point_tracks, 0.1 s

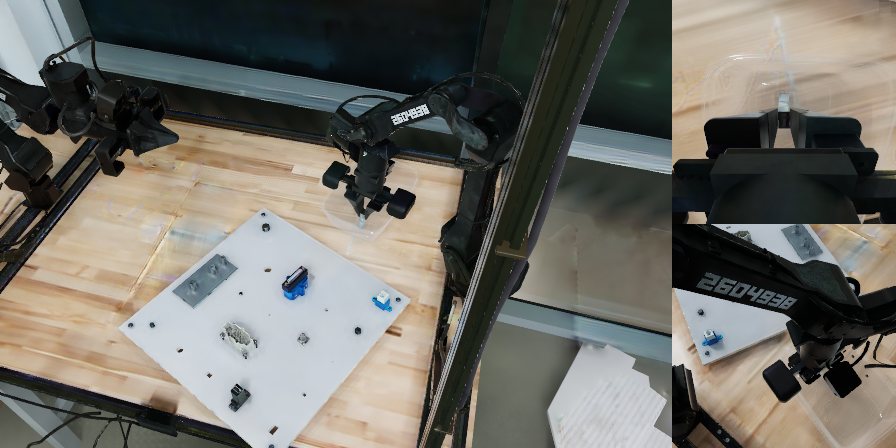R 58 -21 1157, -7 65 75, -88 -40 26, 10. Camera 905, -1 -66 -76
0: (370.6, 172.8, 1.066)
1: (370.1, 216.8, 1.153)
2: (357.5, 211.2, 1.161)

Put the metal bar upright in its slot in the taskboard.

0: (370.6, 169.5, 1.060)
1: (367.9, 213.0, 1.148)
2: (359.4, 209.3, 1.153)
